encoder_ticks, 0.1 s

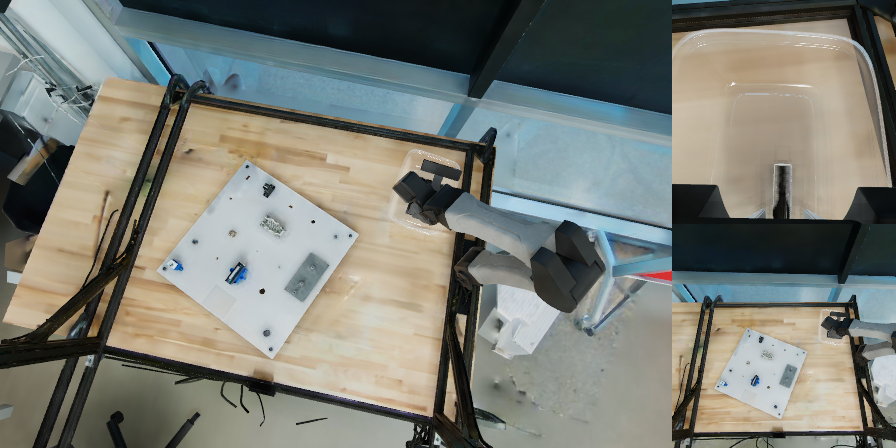R joints -33 72 34 -39 30 61, 142 -153 18, -11 -52 -85, -99 14 4, 33. Camera 313 166 945, 5 -24 -97, -98 -21 0
1670,2870,2434,1609,2384,2737,33

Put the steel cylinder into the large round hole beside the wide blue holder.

1610,2870,2493,1558,2304,2681,32
